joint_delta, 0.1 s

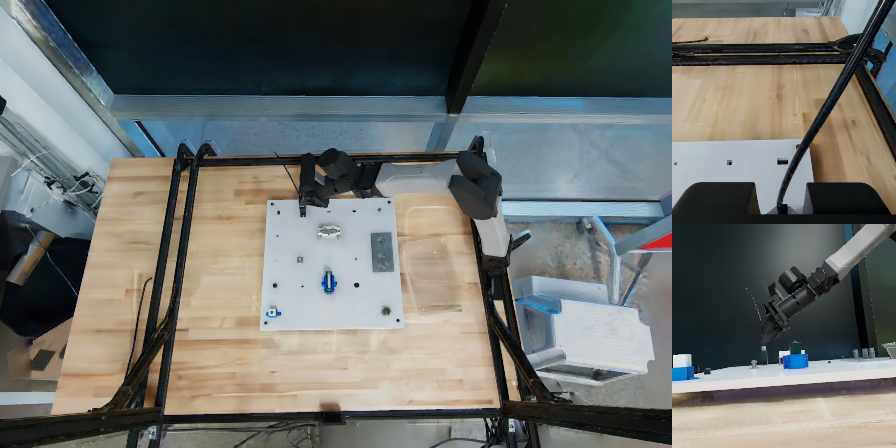R joints -22 118 83 1 -17 -11, 531 -168 94, 85 -2 -52, -3 -100 0, 6. Camera 439 317 1078, 0 -39 -92, -100 2 -1

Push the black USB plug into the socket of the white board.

R500500500490501499494
